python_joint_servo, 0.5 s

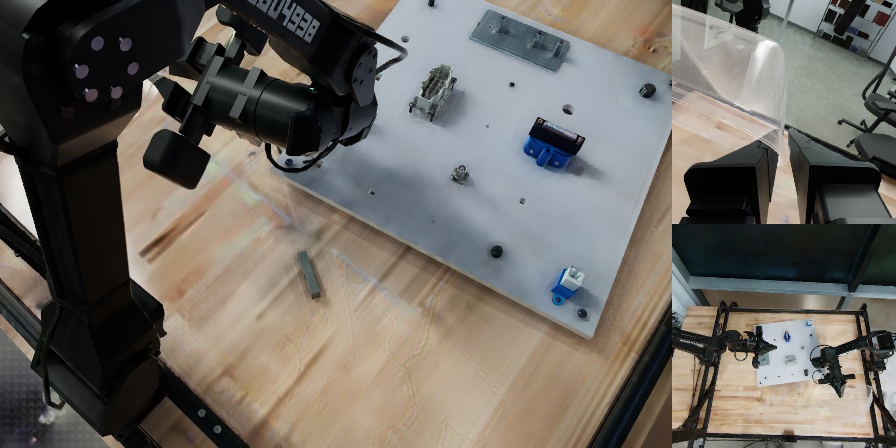R joints 3 109 55 -72 -76 33, 227 179 142, -19 96 -19, 91 24 33, 6. Camera 53 -202 551, 35 29 -89, 65 -76 1
arm.servo_j([0.047, 1.903, 0.964, -1.264, -1.332, 0.573])
arm.gripper.move(0.006)

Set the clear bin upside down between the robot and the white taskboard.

arm.servo_j([0.046, 1.936, 0.950, -1.239, -1.341, 0.588])
arm.gripper.move(0.000)
